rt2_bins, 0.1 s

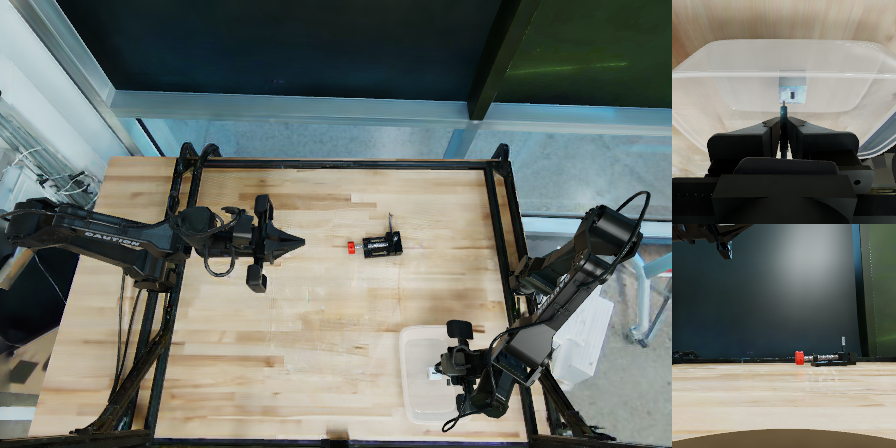R 237 205 61, 53 -1 -85, -2 100 -2, 6. Camera 474 297 1031, 0 -42 -91, -100 0 0

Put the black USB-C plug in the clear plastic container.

0 128 130 128 128 128 128 255
